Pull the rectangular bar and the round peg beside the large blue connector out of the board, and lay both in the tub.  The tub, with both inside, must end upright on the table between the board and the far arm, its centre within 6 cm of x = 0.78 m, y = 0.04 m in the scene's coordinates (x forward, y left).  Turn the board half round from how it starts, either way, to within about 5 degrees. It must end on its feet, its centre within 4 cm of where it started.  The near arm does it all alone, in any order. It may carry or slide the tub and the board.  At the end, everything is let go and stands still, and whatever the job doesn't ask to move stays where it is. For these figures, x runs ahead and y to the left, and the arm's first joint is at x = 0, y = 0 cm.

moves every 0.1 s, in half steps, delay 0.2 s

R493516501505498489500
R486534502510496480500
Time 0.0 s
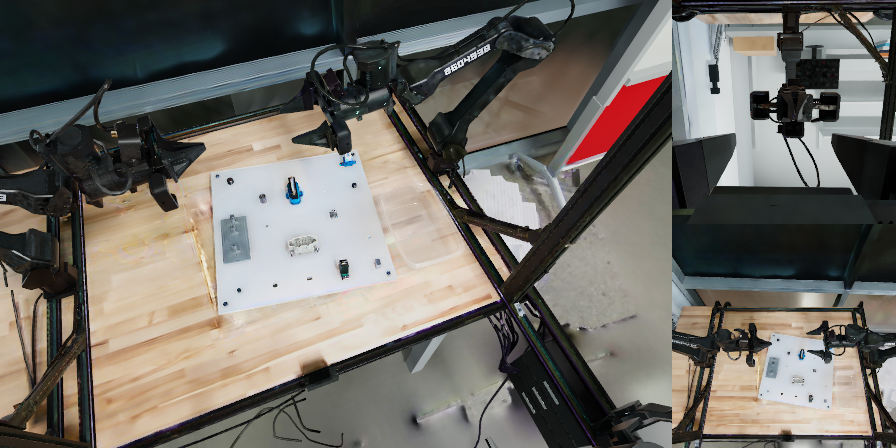C557 R475642397407510466534499406080

R478552505514494471490
R475560506517494466490
R475562506518494464488
R475562506518494464494
R475562506518494464491
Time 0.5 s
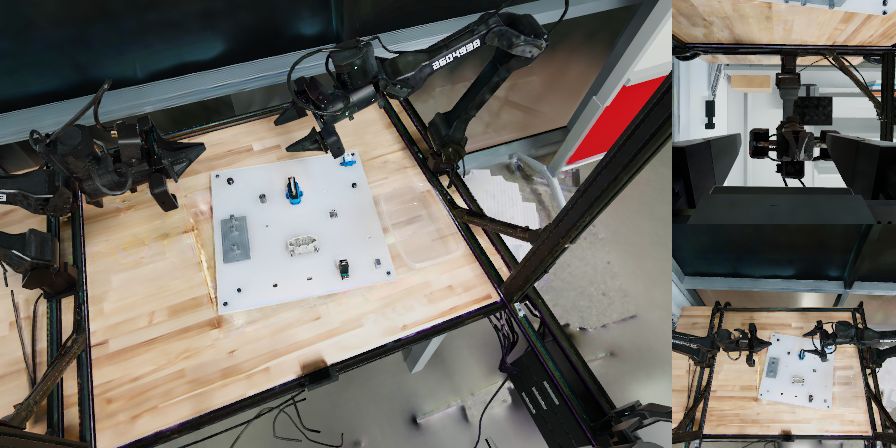C557 R471652398413533464538501408070

R475562506518492464494
R475562506518492464490
R475564506518494464493
R475564506518494464491
R475564506519494465494
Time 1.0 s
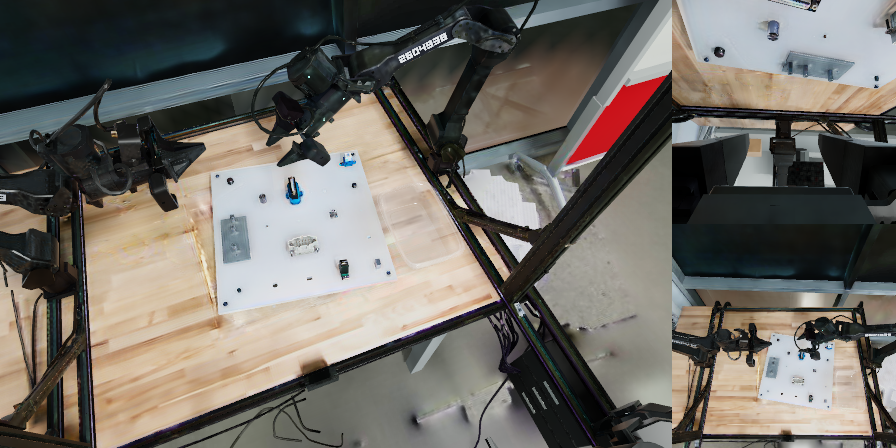C557 R464669399432565467545502411054

R473562505519494465492
R474564503518494464495
R485540504511496478500
R487536500509496482500
R485538499509498482500
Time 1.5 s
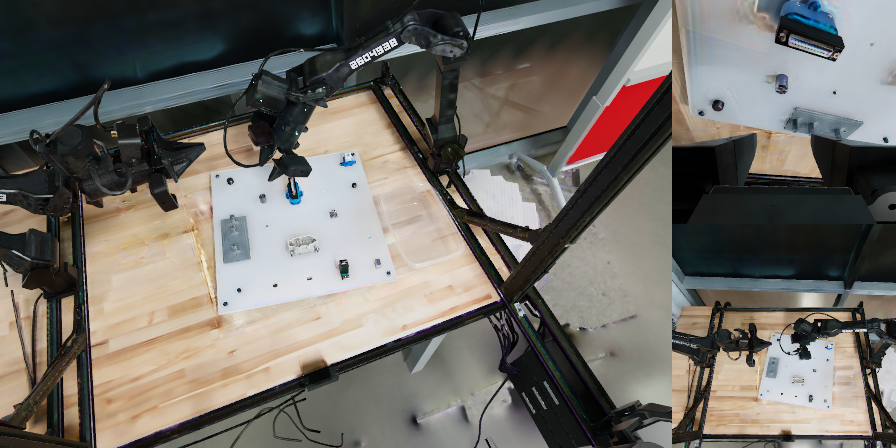C557 R459683400454585474550501413045

R485542499510498480500
R487532498508498484500
R489526499506498487500
R491522500504498491500
R494518499504498493500
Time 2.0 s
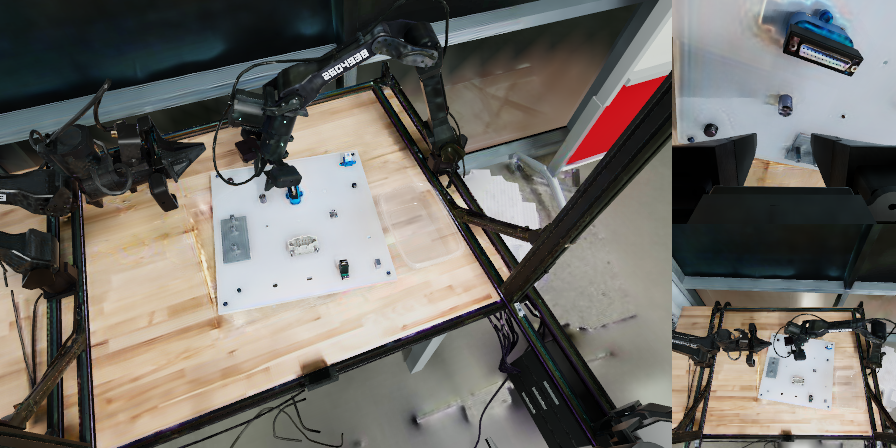C557 R456691400467592479552499415045

R496514500503498495500
R496512500503500495500
R496514500503500495500
R496514500503500495500
R496512500503500495500
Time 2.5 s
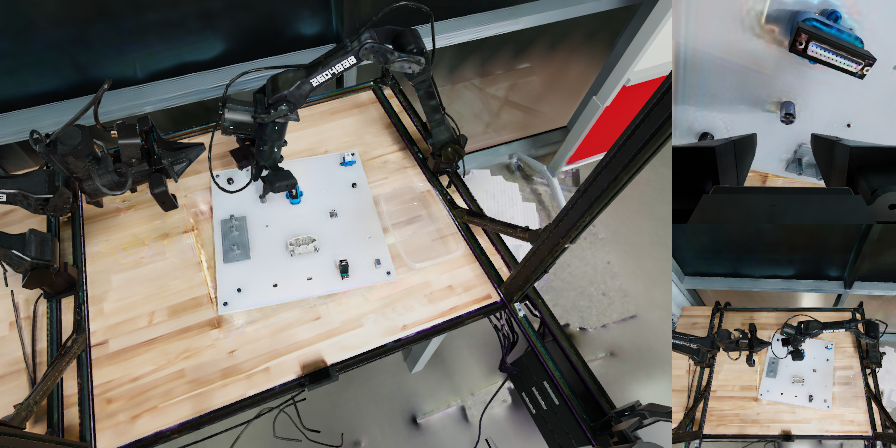C557 R454695400472594481553499415045

R498506499
hold
hold
hold
R501516498
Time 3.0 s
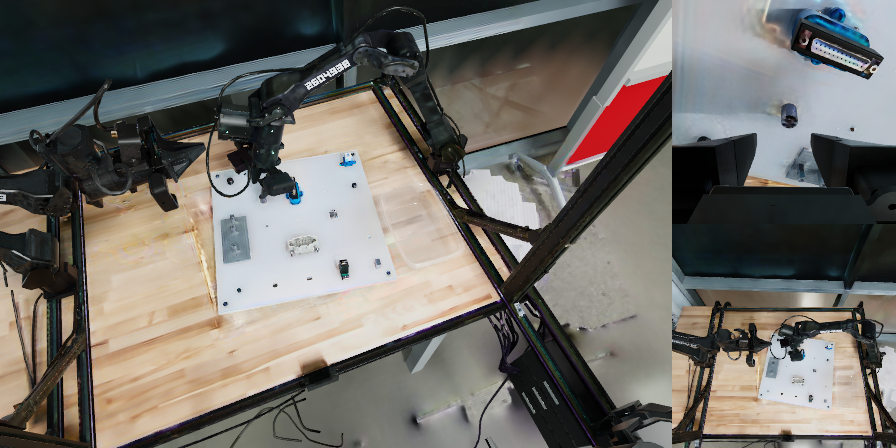C557 R454697400475595482553499415045

R501526494
R501530494
R500520496
R501514498
R502514501
R500514500
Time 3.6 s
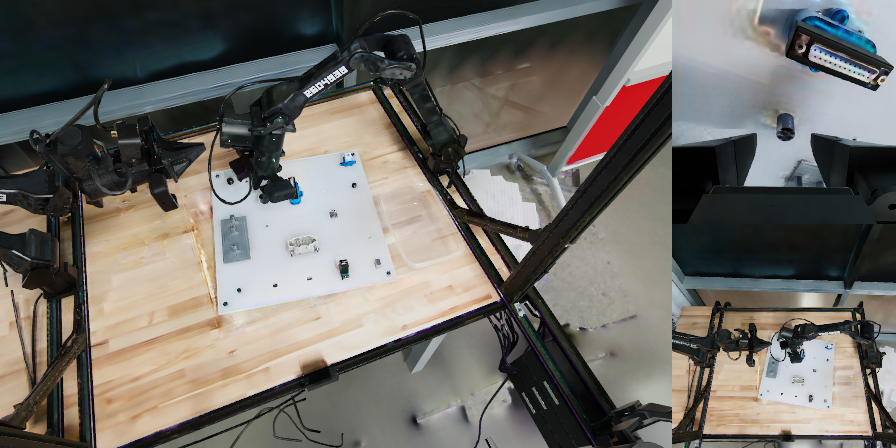C557 R454702398475595482554499416045

R499514502
R502512501
R500512500
R500510500
R500504500500500500460
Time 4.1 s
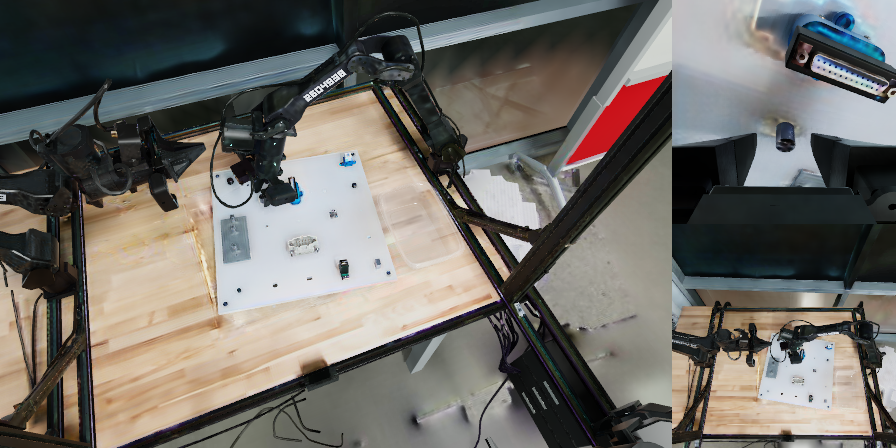C557 R454705398475595482554499416045

R502502501500500500460
R502500501500500500469
R499500502500500500485
R499500502500500500485
R500500500500500500485
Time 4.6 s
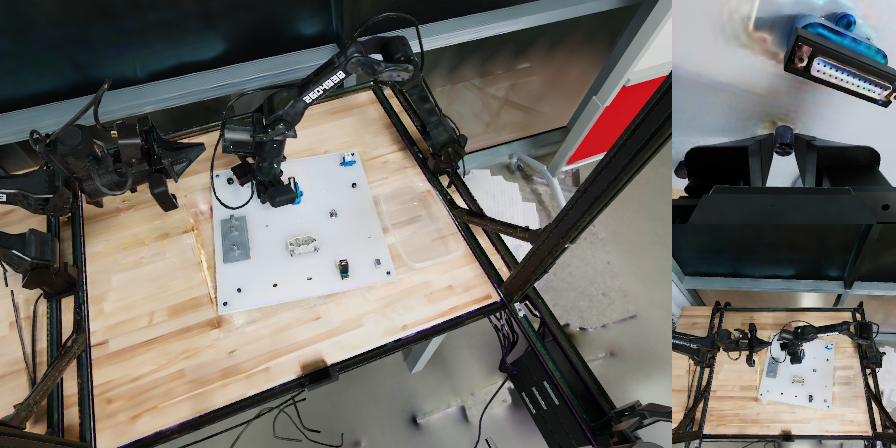C557 R454705398475595482554499416016

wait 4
R500488500
R500476500
R500466500
R500464500
R500462500
R502462501
R500474500
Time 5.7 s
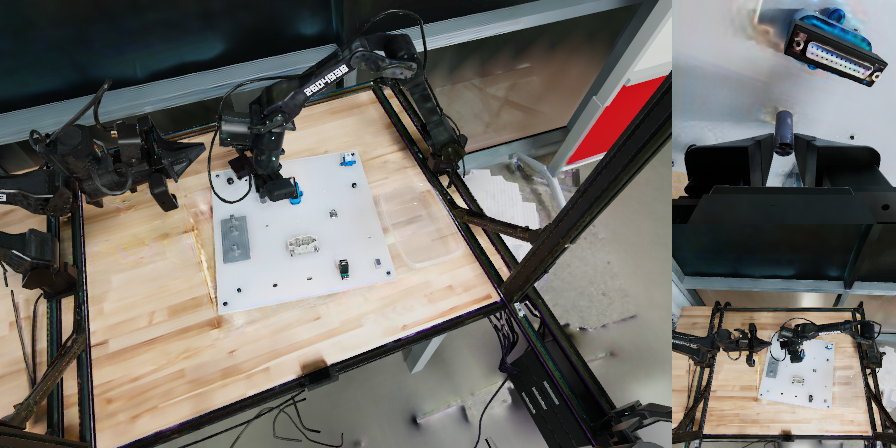C557 R454699398475595482554498416016

R498490499
hold
hold
R521472499502502496490
R541448498504504491490
R559448493505504489490
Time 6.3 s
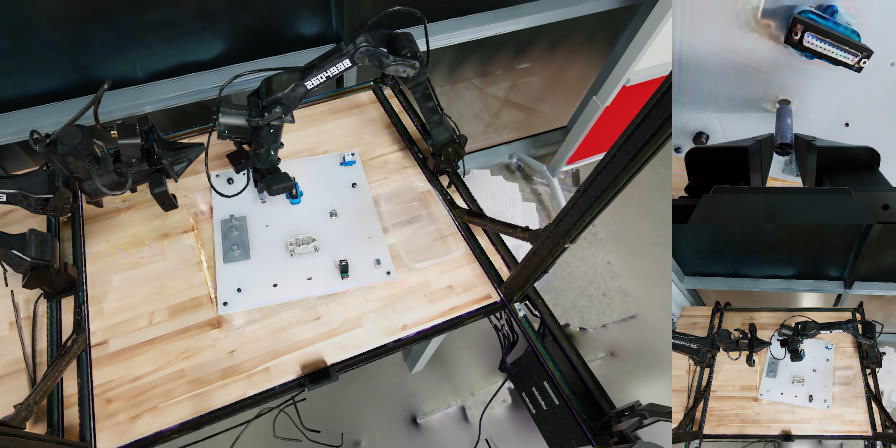C557 R454695398475595483554499416016

R567466495506504487490
R563478495506504487490
R565488494507506486490
R572496493507506486490
R575502492507504486490
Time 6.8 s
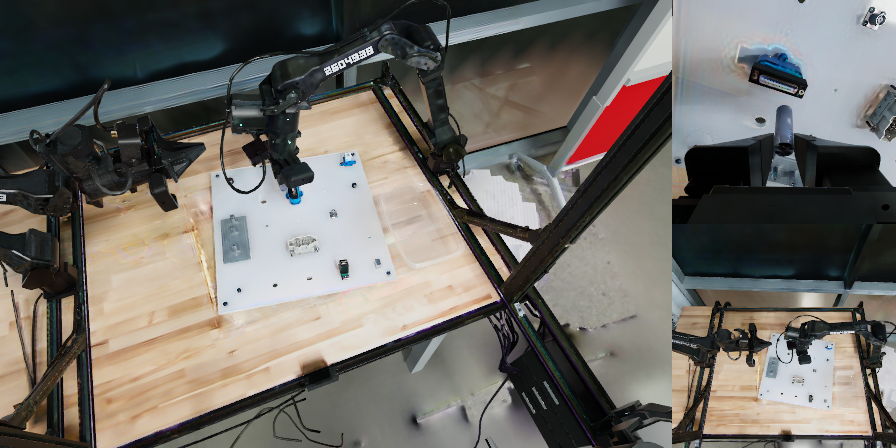C557 R468685397484598488551498414016

R574502494507506486490
R574502494508506484490
R574502494508506484490
R576502495508506484490
R577500493507506486490
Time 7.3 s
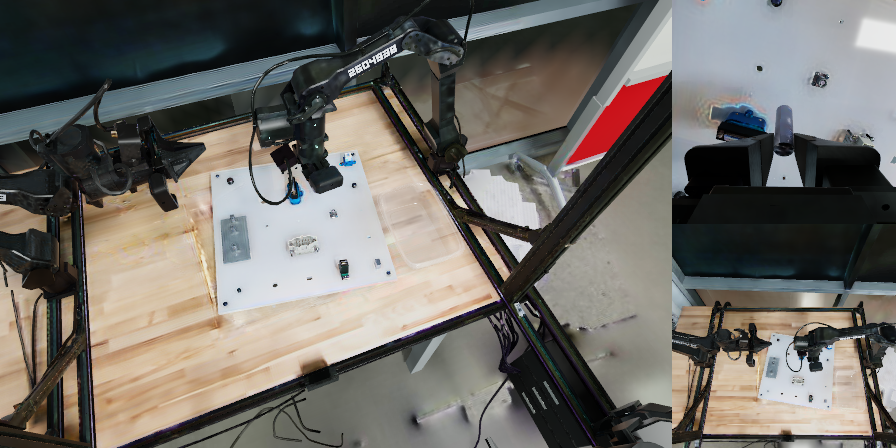C557 R487684395497600495546497411016

R577500493508506484490
R575500492508504484490
R577502493508504484490
R574502494507506486490
R574502494507506486490
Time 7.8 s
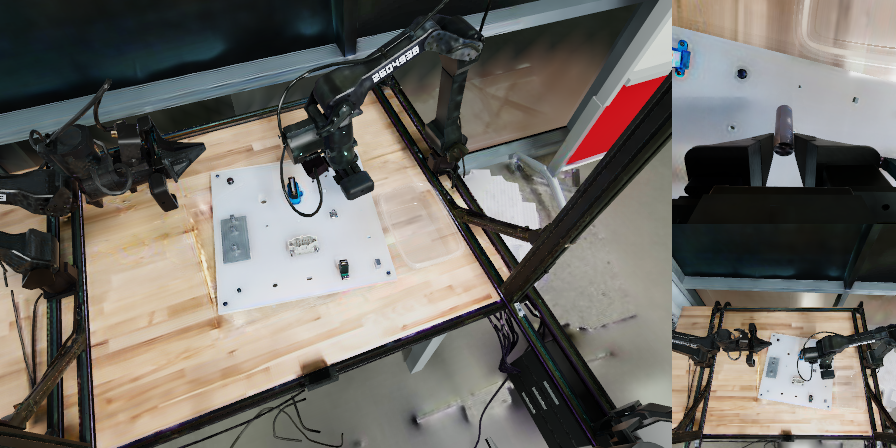C557 R507684393511599503542498409016

R577502493508506484490
R575502492508506484490
R575508492508506484490
R574516494506506483490
R563516495506504487490
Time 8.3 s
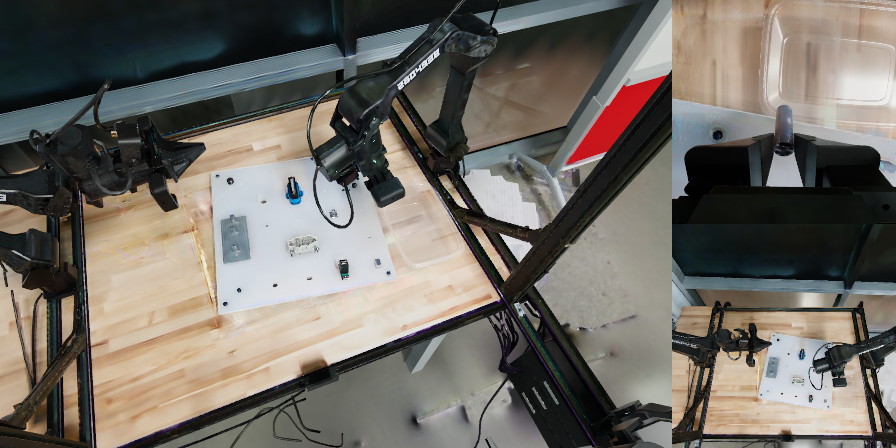C557 R524684391522597508537499407016

R549532495506504487490
R545550495506504487490
R530538499504504491490
R512542499503502495490
R502556501503502495490
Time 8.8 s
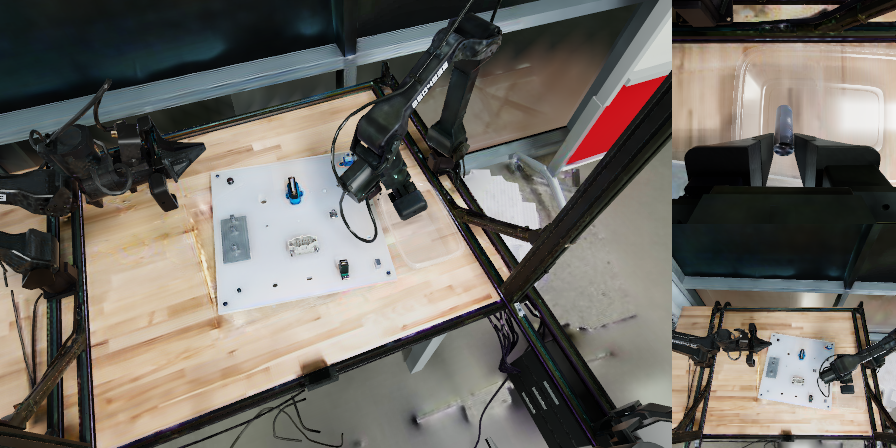C557 R537692390533594512534500406016

R502566501503502495490
R501560498502502496490
R502536501
R502514501501500498525
R502500501501500498525
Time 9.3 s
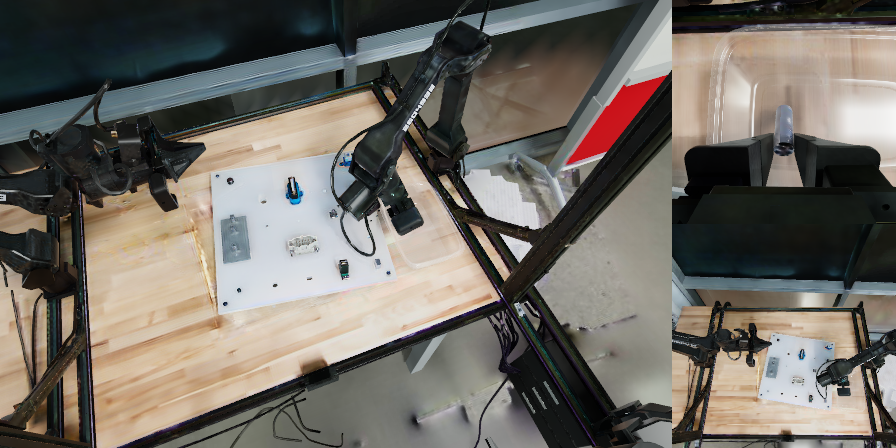C557 R538706390536592513532501405016

R502500501498500499521
hold
hold
hold
hold
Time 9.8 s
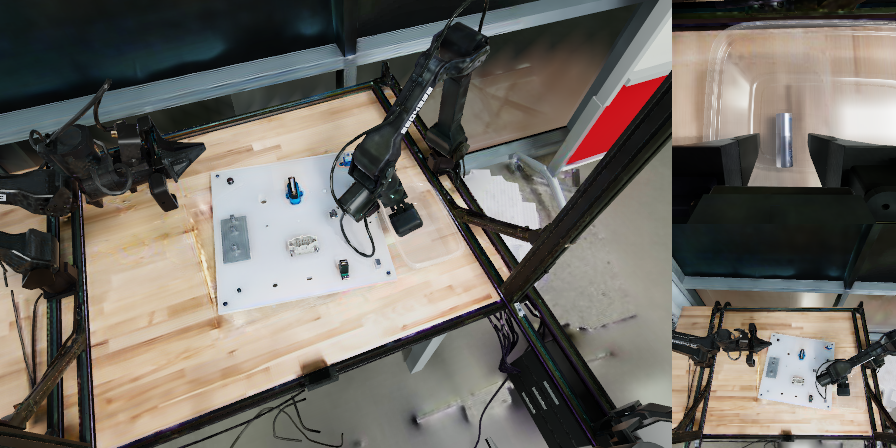C557 R538706390537592513532501405040

R500476500
R500450500
R500444500
R502450501
R500472500
R499490497
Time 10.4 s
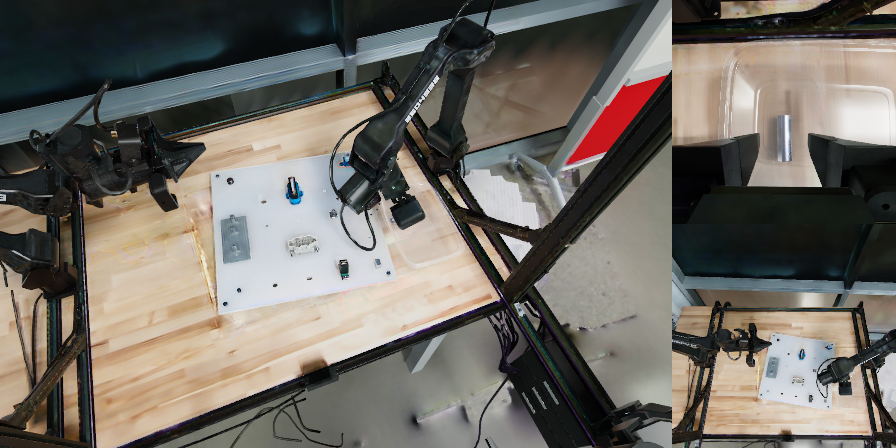C557 R538696390537592513532500405040

hold
hold
hold
hold
R496492494497488501500
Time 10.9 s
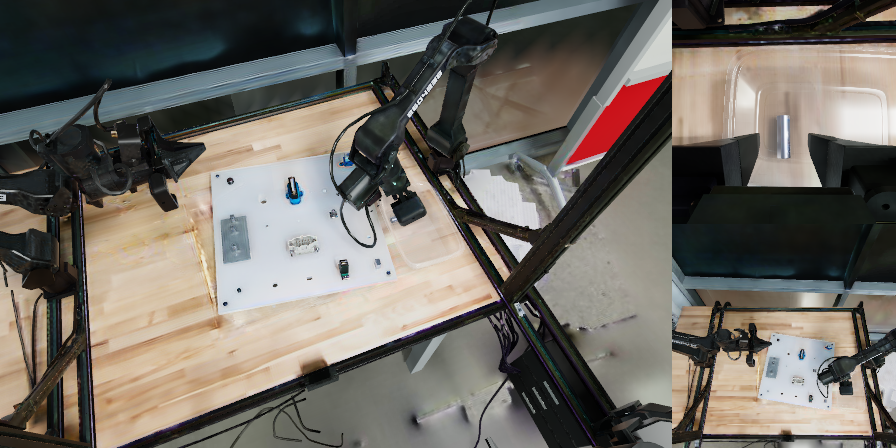C557 R538695390537592513532500405040

R492486485494476504500
R488482479493466505500
R486482473490462506500
R485484471490460506500
R484488470490460506500
R485492468491460505500
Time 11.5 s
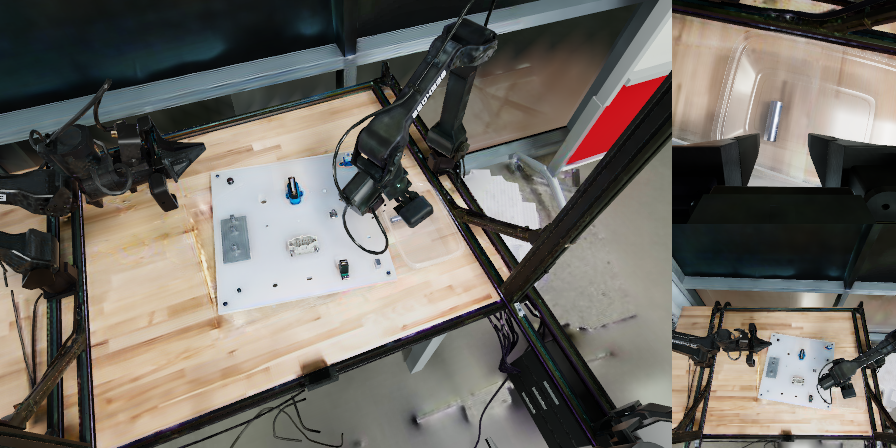C557 R536691385531594515554496416040

R483494467490462506500
R481496466490462506500
R481498462490460506500
R483498463490460506500
R482498464490460506500
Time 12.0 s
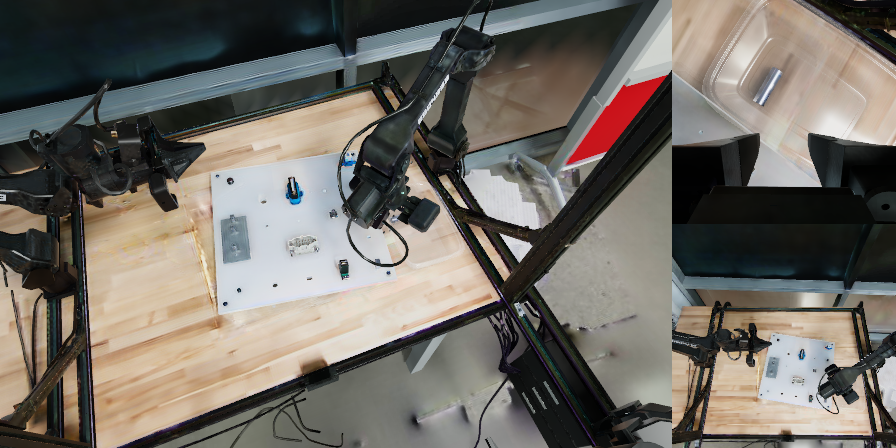C557 R532690377522596516579492439040

R482498464490462506500
R480498464490462506500
R483498463490460506500
R483500463490460506500
R482502464490460506500
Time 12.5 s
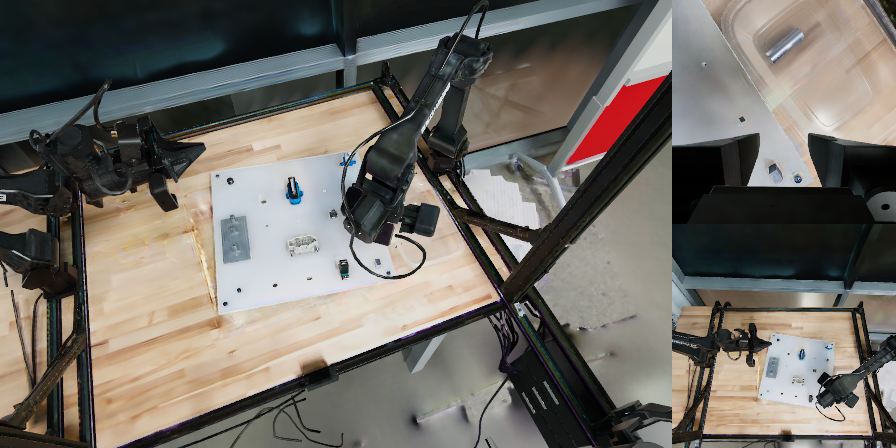C557 R527690368512598513595492470040

R480504464490462506500
R482508464490464506500
R485512468491468505500
R489510477494474504500
R494512486496482503500
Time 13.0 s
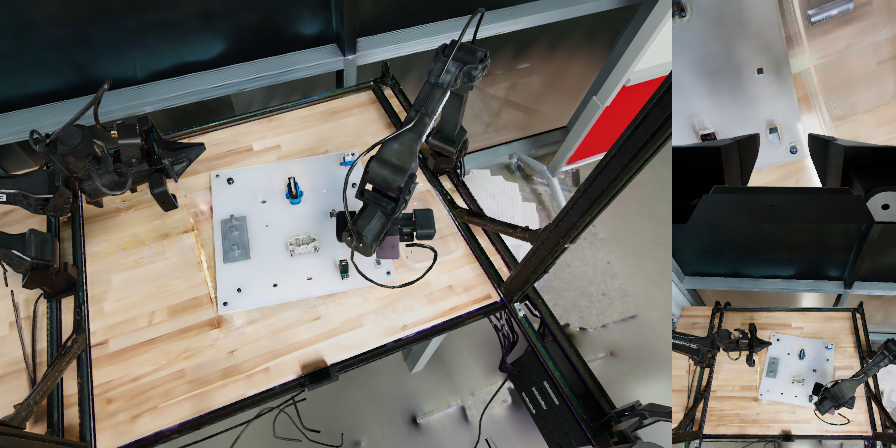C557 R523691359505600507600495502040

R496514489496488503500
R497516492497492501500
R496512494500494500500
R496510494499494502500
R496510494499494502500
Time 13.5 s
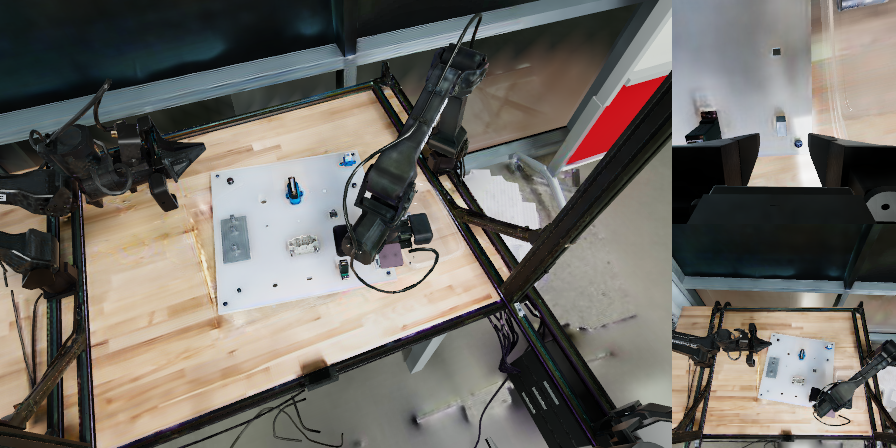C557 R522694356503600504599497515040

R497512496499494502500
R497508496
R499504497
hold
hold
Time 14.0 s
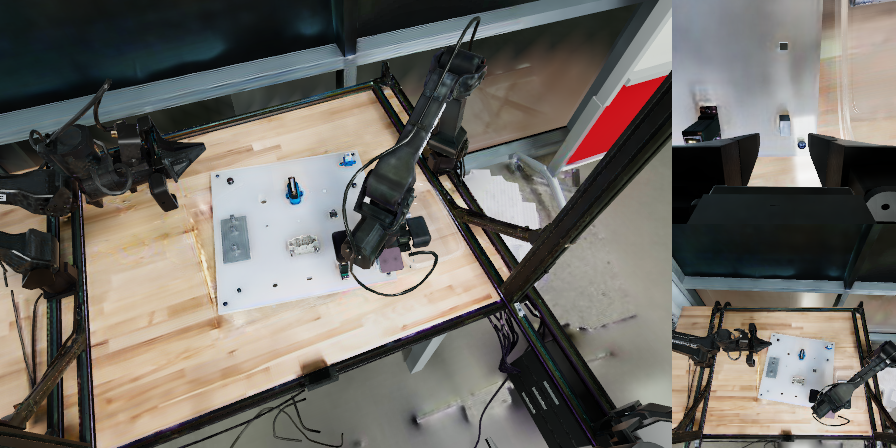C557 R521697355502600503598497520040

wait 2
R499514502
R501526503
R501528503
R500520500
R500516500
R500514500
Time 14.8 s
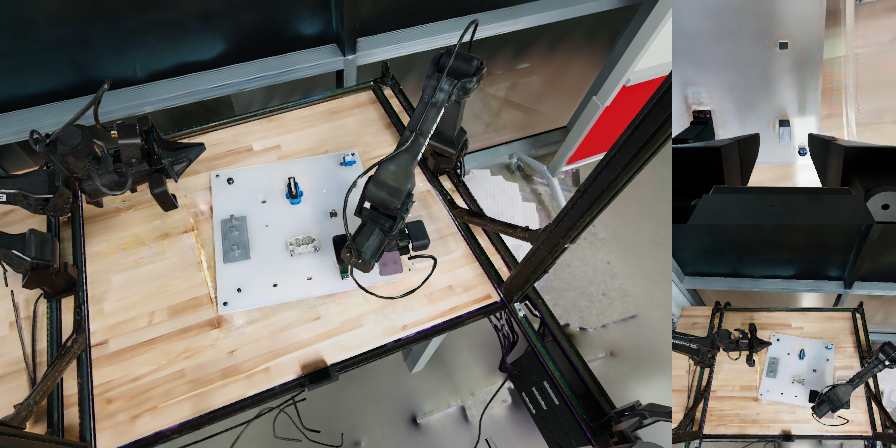C557 R521701355502600503598498520040

R502514501
R502514501
R499514502
R500514500
R500508500
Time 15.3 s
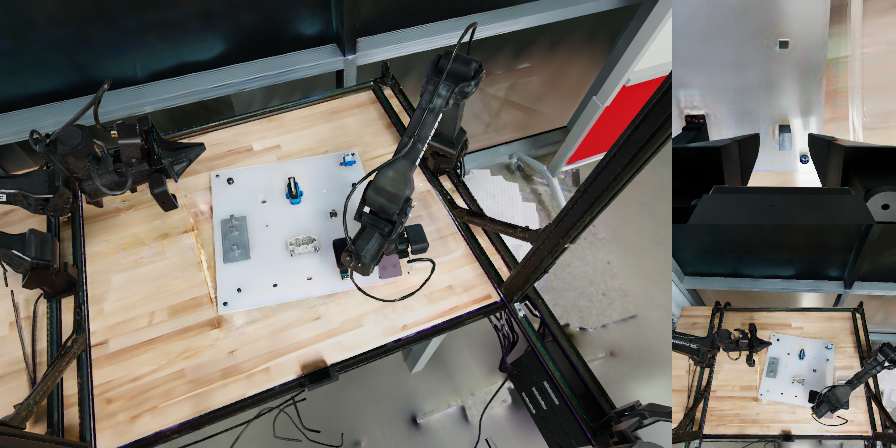C557 R521704355502600503598498520040

R500504500500498500460
R499502502500498500460
R502500501500500500473
R502500501500500500492
R500500500500500500491
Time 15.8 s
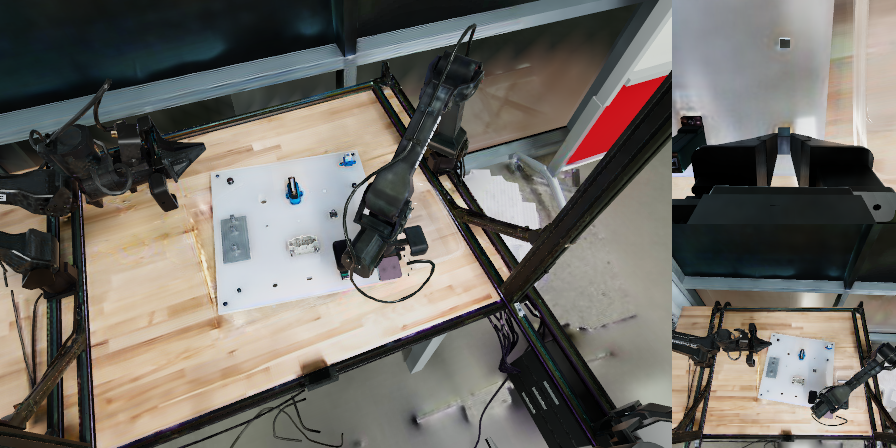C557 R521705355502600503598498521010

R499502502500500500491
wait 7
R502488501
R500474500
R499466497
R499464497
R500462500
R500458500
R500474500
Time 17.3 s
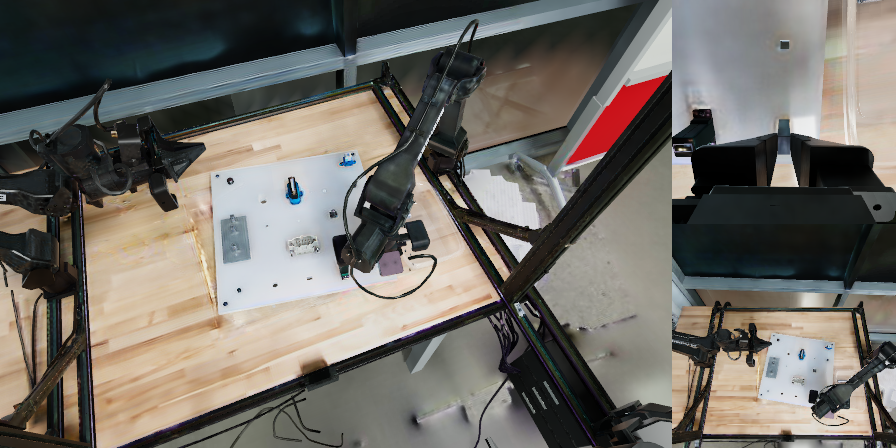C557 R521698355502600503598498521010

R499490497
hold
hold
hold
hold
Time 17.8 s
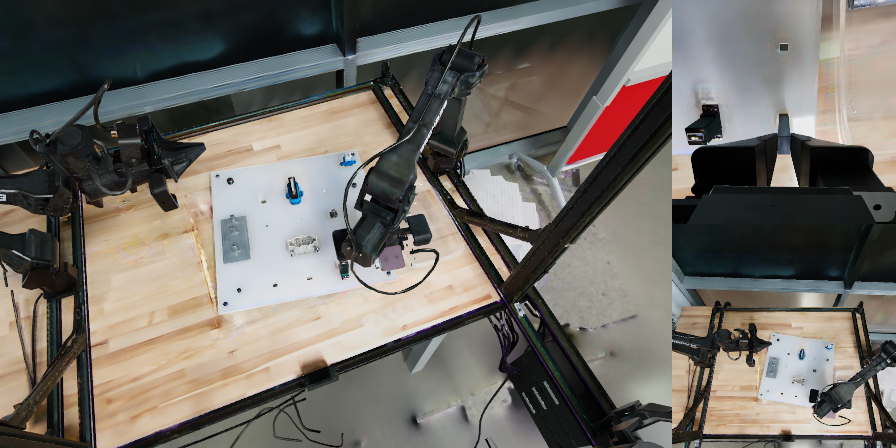C557 R521695355502600503598498521010

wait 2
R512470508492498498491
R522442515485498495491
R538448527473496491491
R550468540467494490491
R555488542465492490491
R553496542465494490491
R555504542467494490491
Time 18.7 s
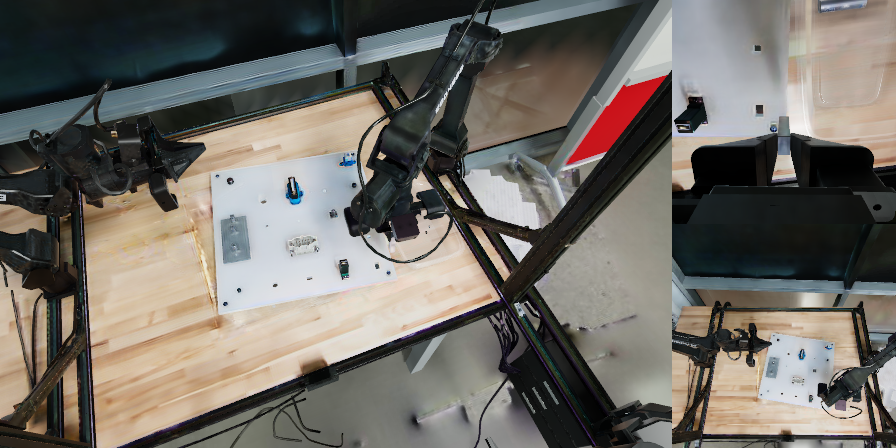C557 R529685361507598484597497524010

R556504541467494490491
R556512541465494490491
R555520542465494490491
R547538536469494491491
R540550528474496494491
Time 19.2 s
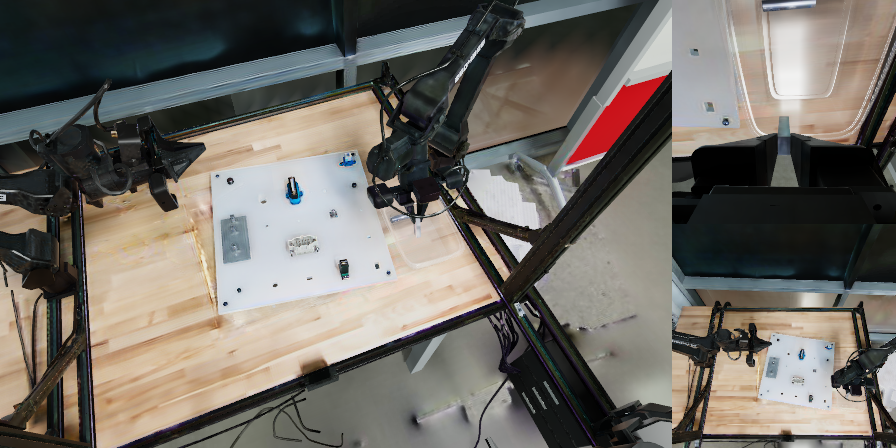C557 R543686371516588456596496529010

R525560517484498497491
R513564509490498497491
R506562505494498499491
R505558504
R504534502498500499491
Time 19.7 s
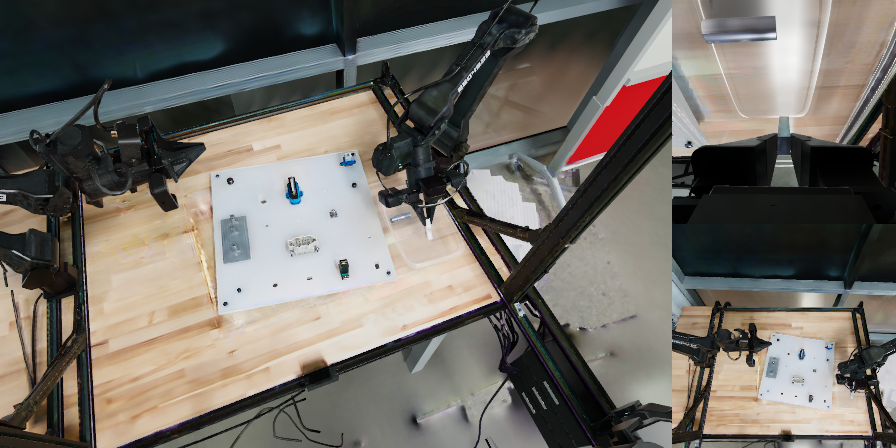C557 R550699377521579442595498531010

R504512502498500499525
R500498500498500499525
R502500501500500500520
hold
hold
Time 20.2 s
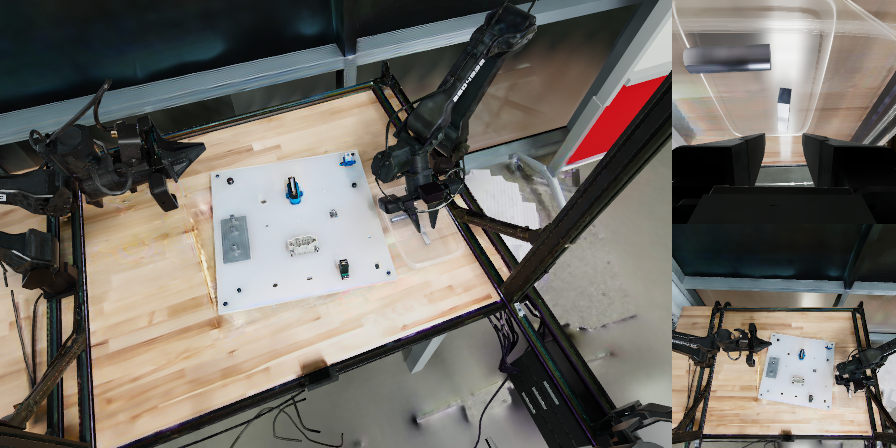C557 R551705377521578441595498531033

hold
hold
R499476502
R500452500
R500444500
R500450500
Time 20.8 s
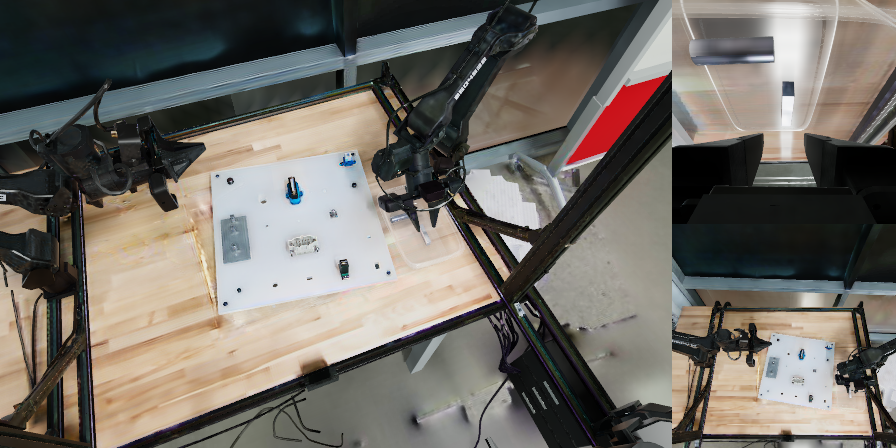C557 R551701377521578441595498531033

R498470499
R500490500
hold
hold
R471500508497500492500
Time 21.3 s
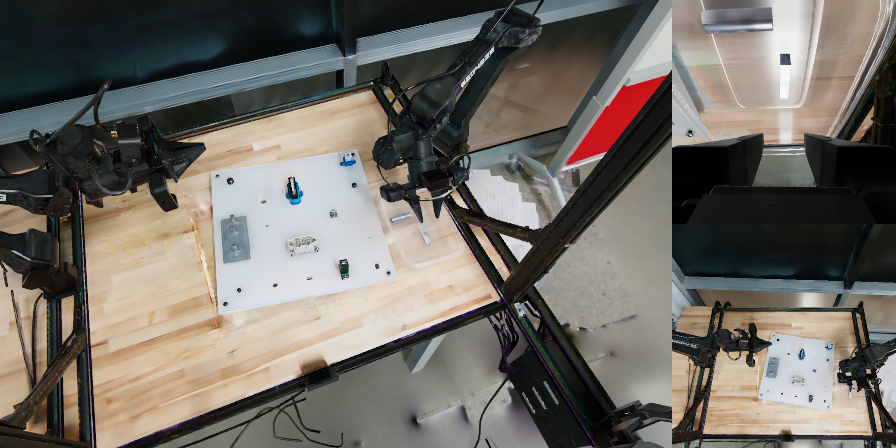C557 R551694377521578441595498531033

R444498515496500485500
R452496512496498489500
R456498512496500489500
R454500513497500488500
R451498514496500489500
R464498509498500490500
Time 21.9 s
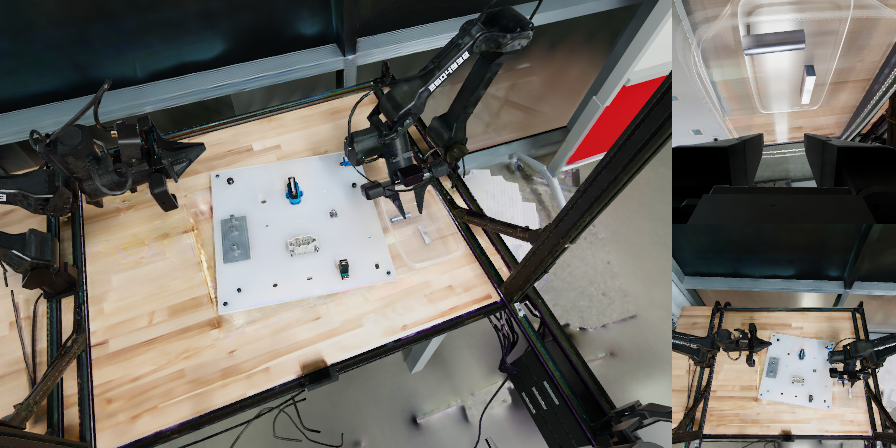C557 R540694380528574439594489531033

R478498505498500495500
R483498503497500496500
R482500505498500495500
R479500506
R485498504500500496500
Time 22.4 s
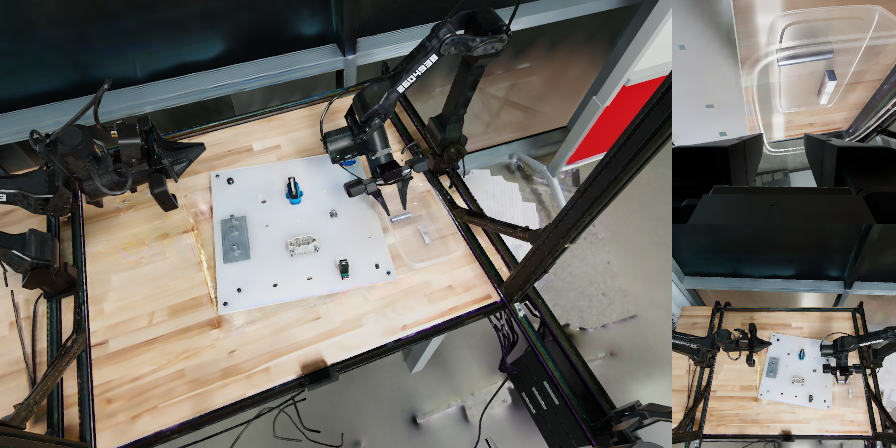C557 R532694382533570437594484531033

R488498503
R489500504
R488500503499500497500
R488500503
R492500503
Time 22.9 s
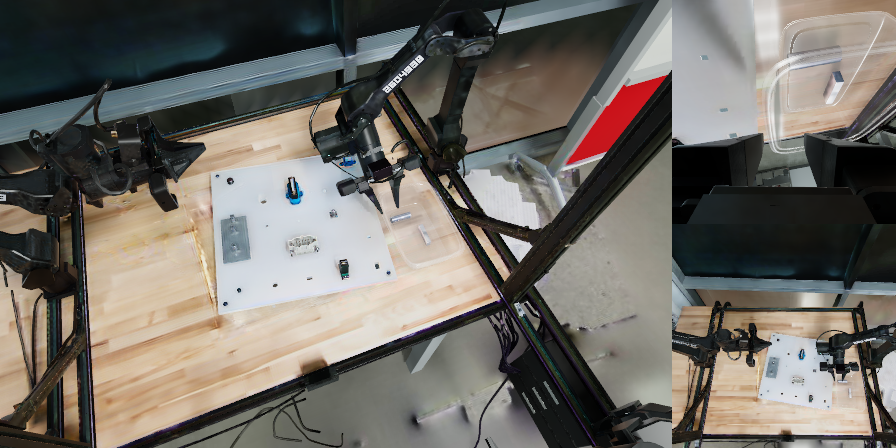C557 R529694383535569437593482531033

hold
hold
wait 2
R498514499
R499526497
R499528497
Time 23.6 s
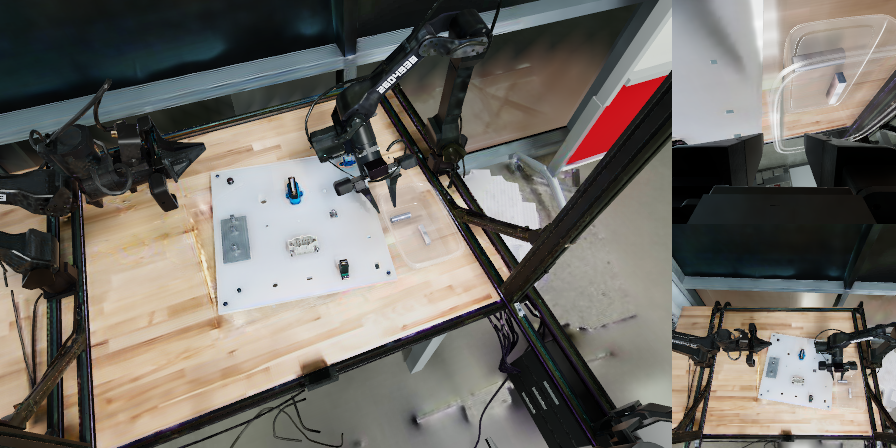C557 R528694384535569437593481531033

R500520500498498499500
R500516500
R500514500
R500514500
R500514500
